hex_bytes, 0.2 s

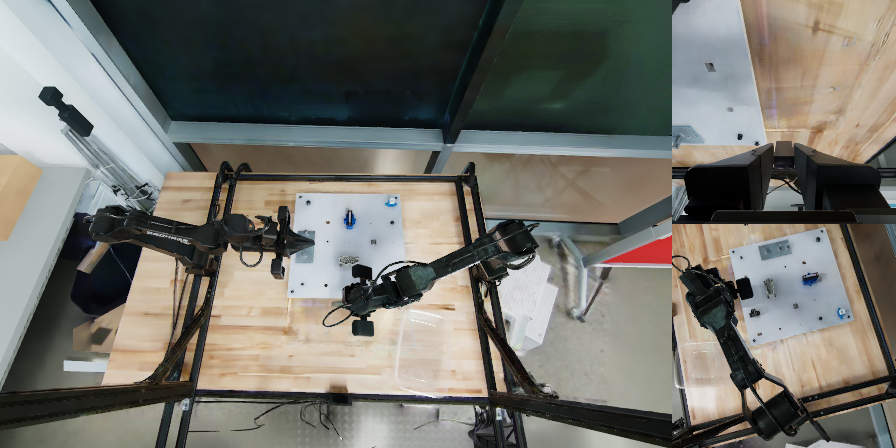R 13 900 169, -63 78 2, -2 0 -100, 16. Camera 1015, -2 91 42, 100 2 0

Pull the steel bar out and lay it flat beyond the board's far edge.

72483993582B6D9814FFF
